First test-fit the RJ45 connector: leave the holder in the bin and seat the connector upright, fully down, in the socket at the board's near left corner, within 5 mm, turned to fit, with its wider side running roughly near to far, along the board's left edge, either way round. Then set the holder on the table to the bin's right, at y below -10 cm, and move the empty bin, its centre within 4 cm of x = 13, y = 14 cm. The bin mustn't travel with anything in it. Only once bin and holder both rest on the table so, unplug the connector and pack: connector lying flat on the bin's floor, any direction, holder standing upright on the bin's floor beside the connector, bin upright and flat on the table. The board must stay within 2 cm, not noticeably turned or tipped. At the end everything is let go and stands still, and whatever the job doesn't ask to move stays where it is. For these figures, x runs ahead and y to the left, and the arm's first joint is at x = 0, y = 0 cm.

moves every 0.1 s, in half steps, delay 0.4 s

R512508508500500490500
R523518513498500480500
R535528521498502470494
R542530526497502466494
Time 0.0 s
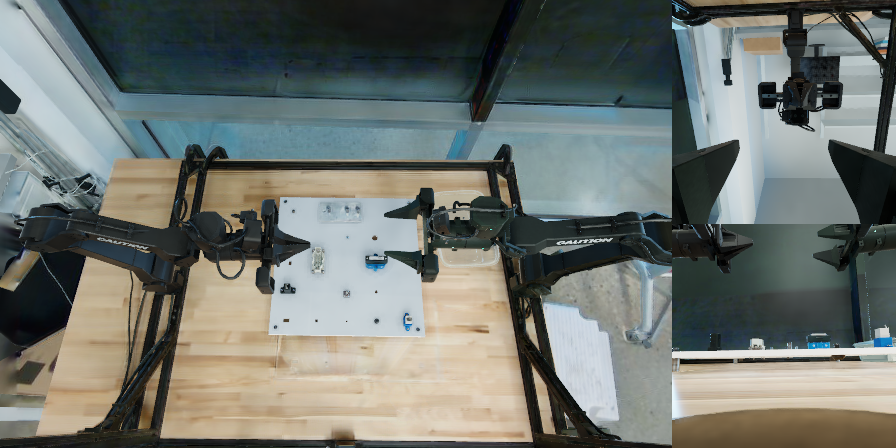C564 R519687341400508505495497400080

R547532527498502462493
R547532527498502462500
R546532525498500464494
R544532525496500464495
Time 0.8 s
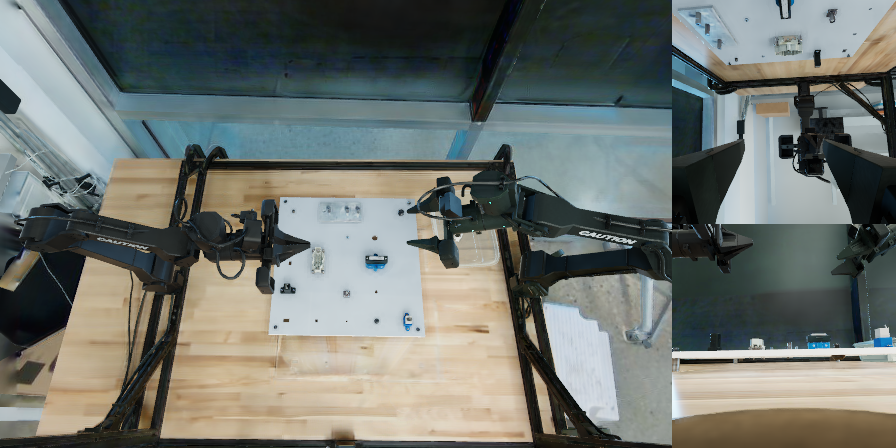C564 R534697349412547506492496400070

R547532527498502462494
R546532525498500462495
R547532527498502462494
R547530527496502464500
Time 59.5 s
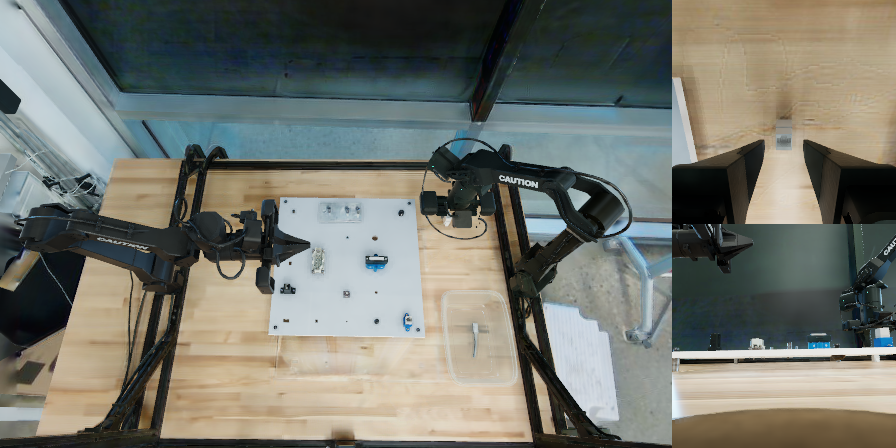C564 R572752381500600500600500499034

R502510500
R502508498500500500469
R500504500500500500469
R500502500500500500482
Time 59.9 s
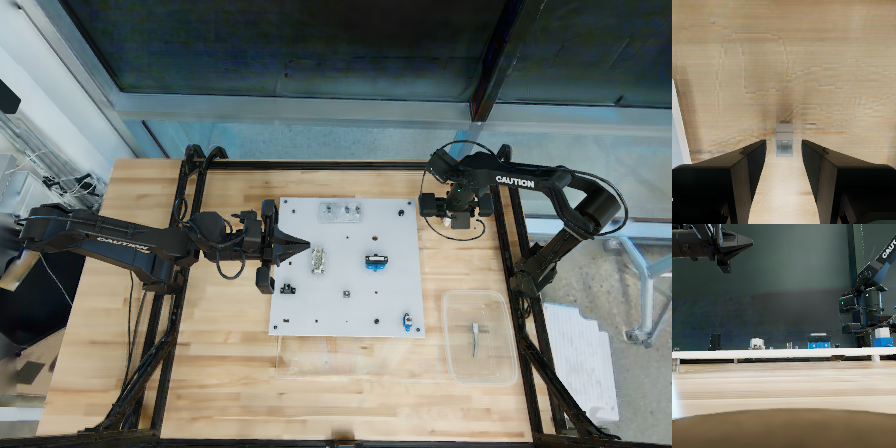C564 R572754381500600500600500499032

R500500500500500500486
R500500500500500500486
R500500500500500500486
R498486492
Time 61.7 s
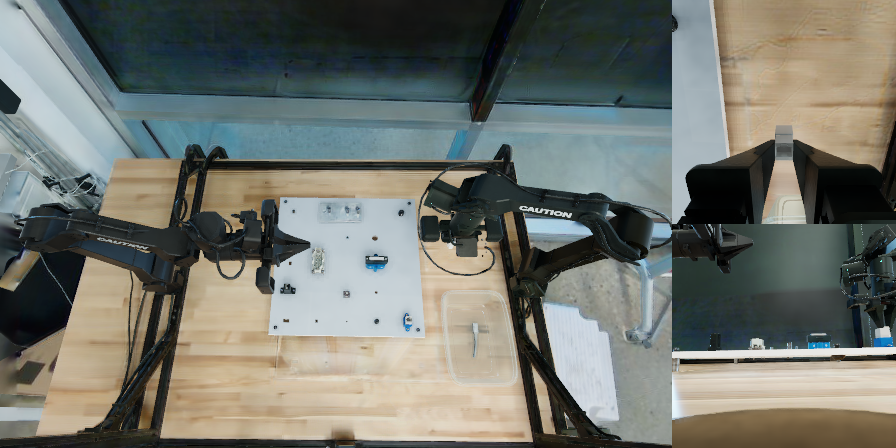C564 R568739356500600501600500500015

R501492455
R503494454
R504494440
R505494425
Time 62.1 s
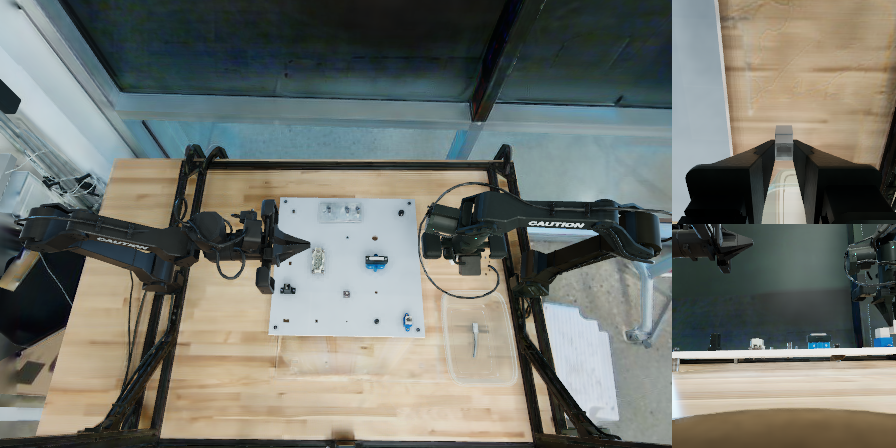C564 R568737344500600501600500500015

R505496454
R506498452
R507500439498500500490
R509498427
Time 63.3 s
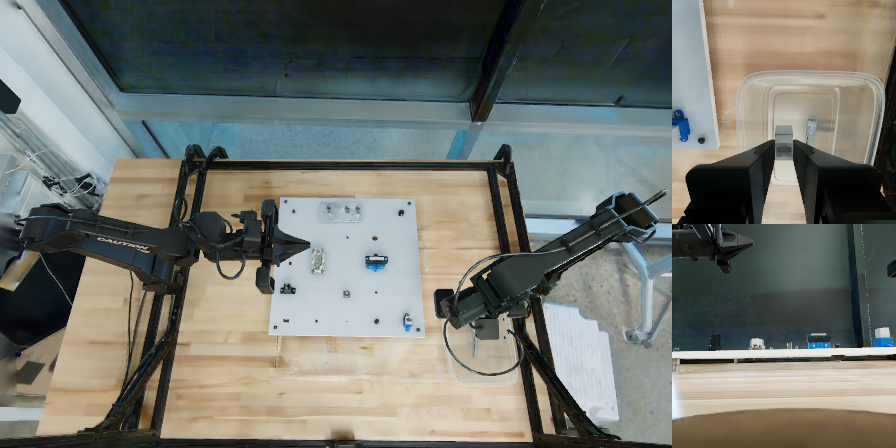C564 R571736311500600501600500501015

R501536496
R500530498
R500522498
R500518500
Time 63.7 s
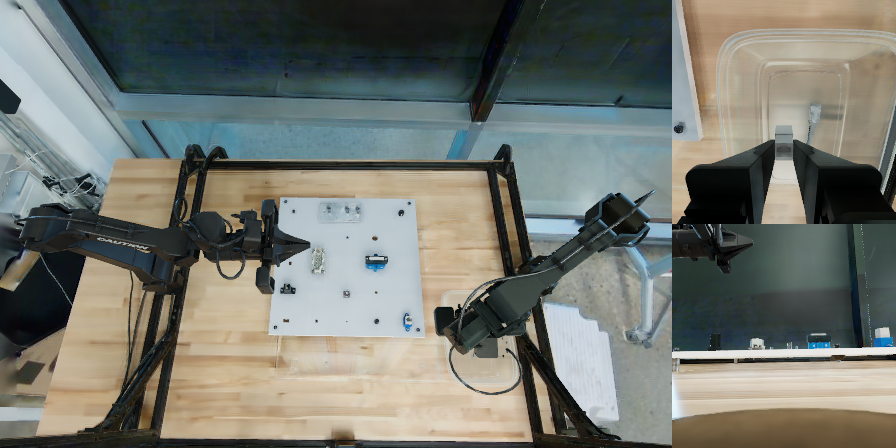C564 R572745304500600500600500500015

R502514500
R500512498
R500510500
R498510500
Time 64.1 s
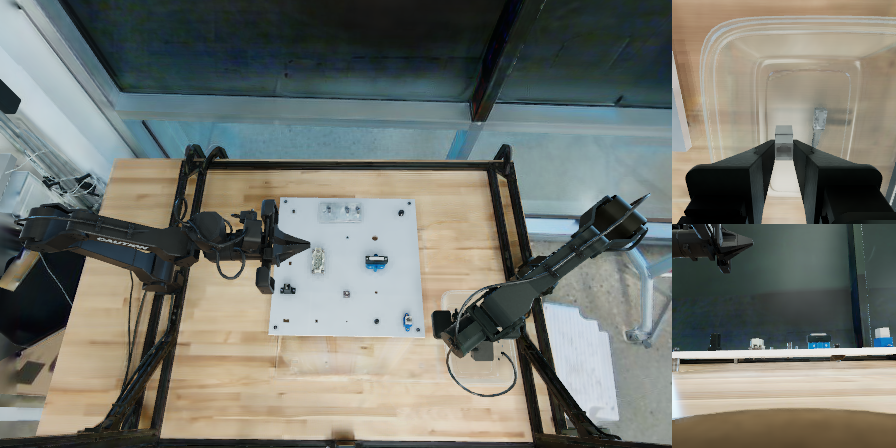C564 R572751304500600500600500500015

R500512500
R500508500
R500504500500500500516
R500502500500498500516
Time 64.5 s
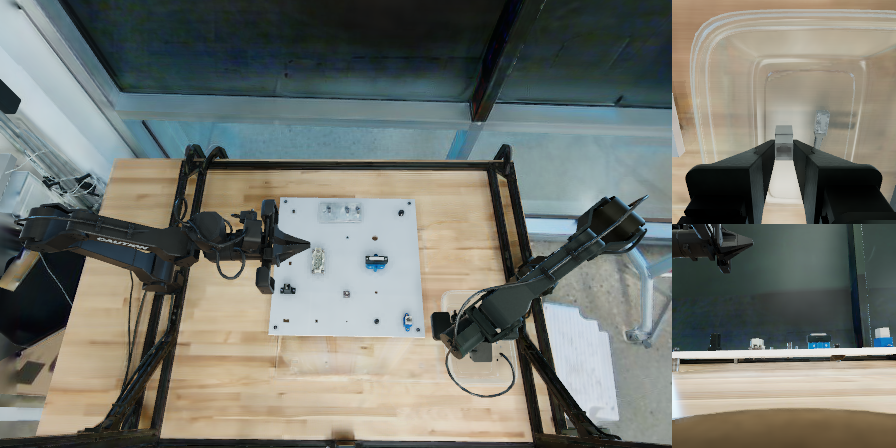C564 R572753303500600500600500500015

R500502500500500500513
hold
hold
hold
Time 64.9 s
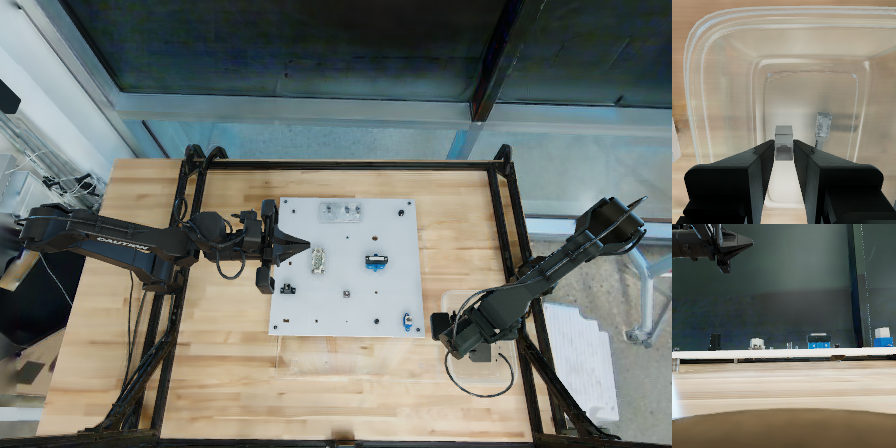C564 R572755303500600500600500500022

R500484500
R500472500
R498448500
R498432502
R492422512500500502512
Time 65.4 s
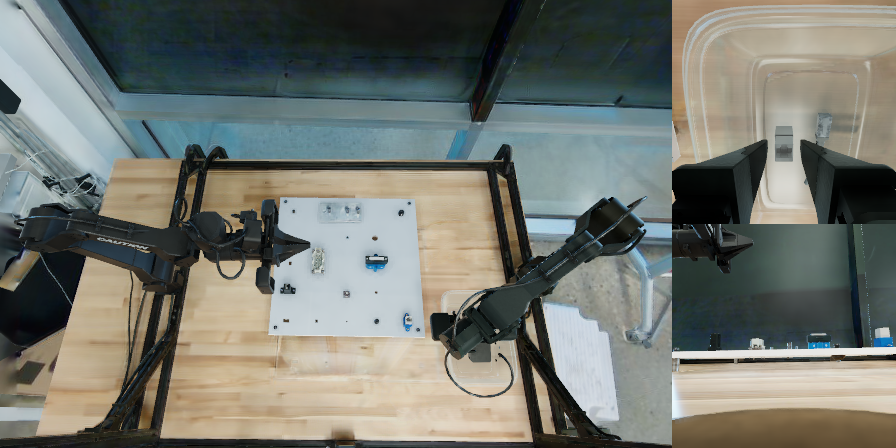C564 R572754303500600500600500500029

R489422523500500502512
R482430530500500502523
R480440533500500500517
R483456528500500500517
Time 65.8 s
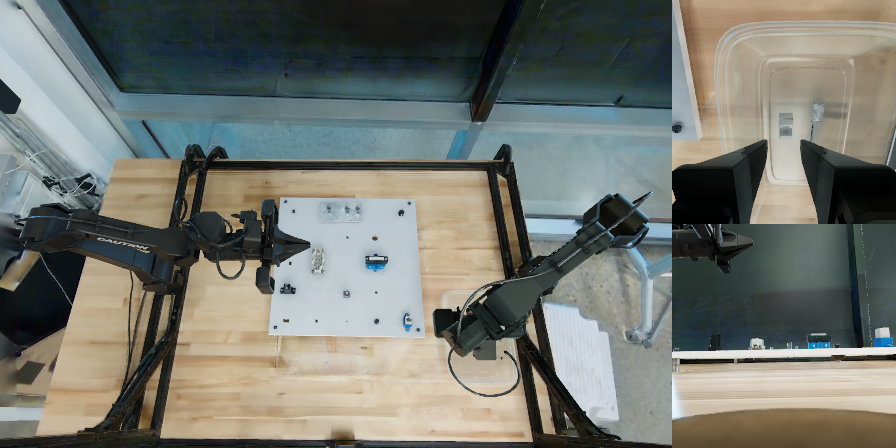C564 R572744304500600500600500500032

R488468519500500500509
R494484509500500500505
R498494502
hold
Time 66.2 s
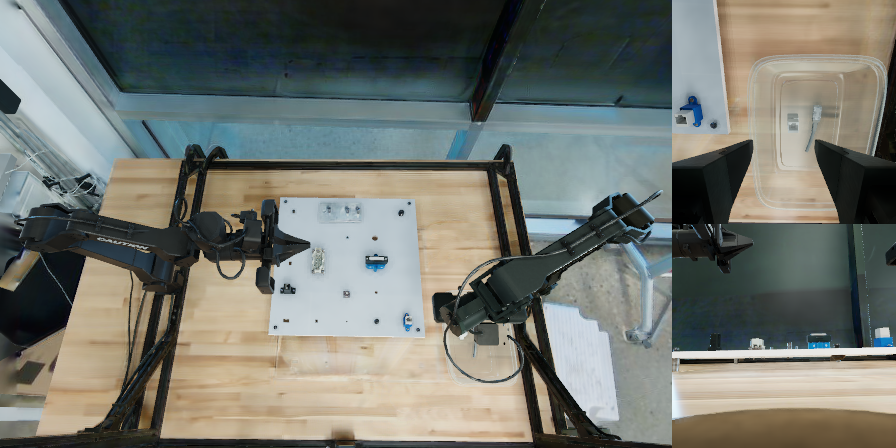C564 R568731310500600500600500500057

hold
hold
hold
hold
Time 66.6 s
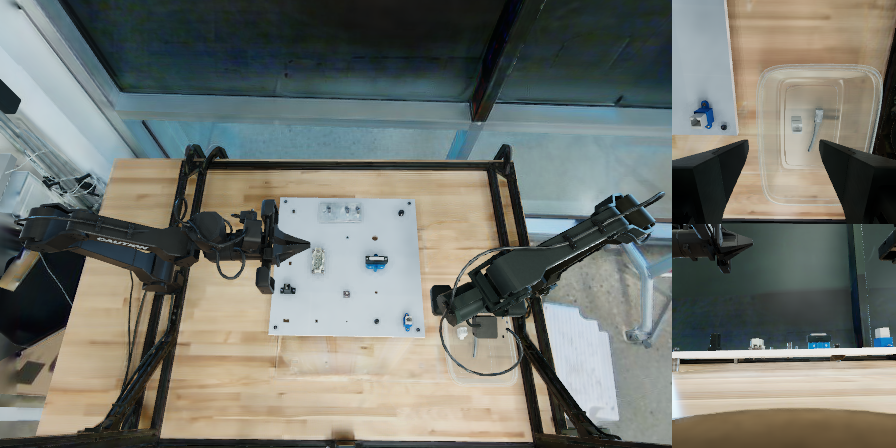C564 R567728311500600500600500500064

hold
hold
hold
hold
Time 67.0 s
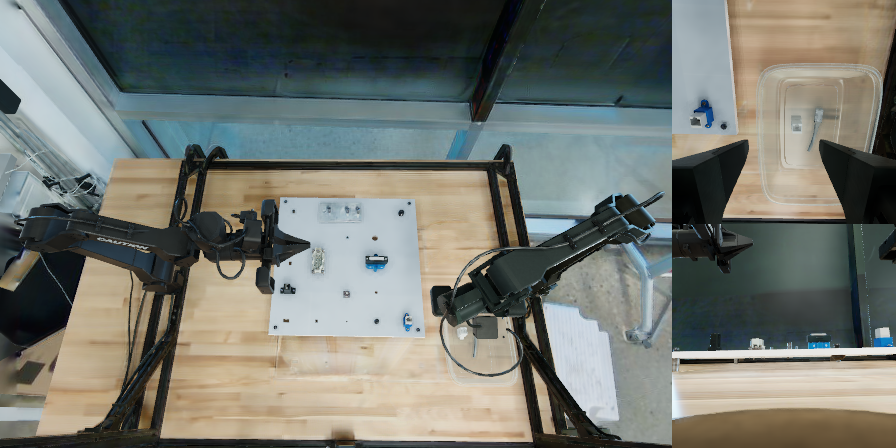C564 R567728311499600500600501500064

hold
hold
hold
hold
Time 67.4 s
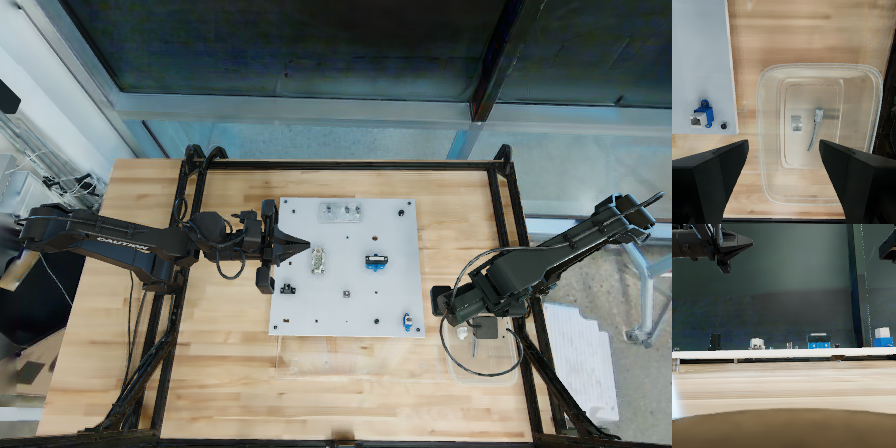C564 R567727311499600500600501500064

hold
hold
hold
hold
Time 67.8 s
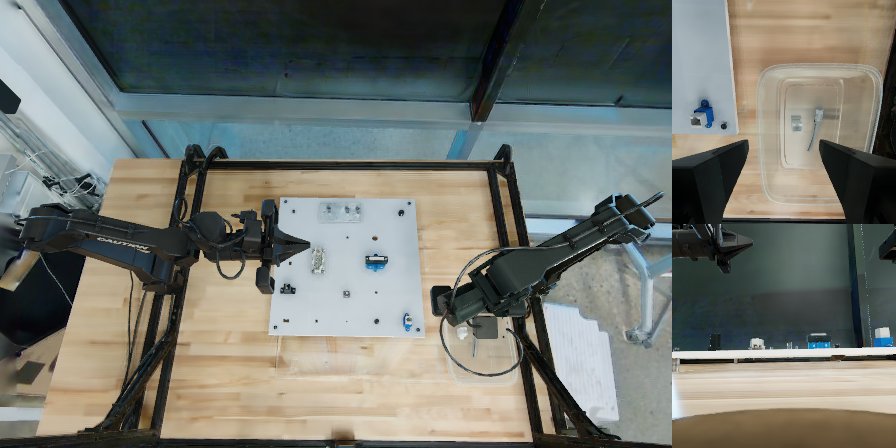C564 R567727311499600500600501500064

done
